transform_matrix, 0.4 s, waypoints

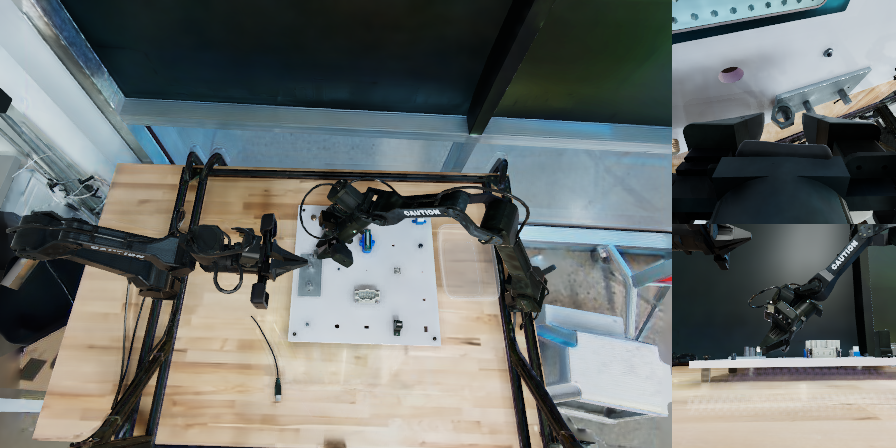R 515 -118 54, 68 35 -65, -10 92 39, 37. Camera 476 244 1018, 0 -42 -91, -100 -2 1
matrix: -0.729 -0.099 0.677 0.515 0.196 0.918 0.346 -0.118 -0.655 0.385 -0.650 0.054; gripper: 0.037

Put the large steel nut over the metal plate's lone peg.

matrix: -0.730 -0.098 0.676 0.521 0.198 0.917 0.347 -0.115 -0.654 0.387 -0.650 0.048; gripper: 0.033
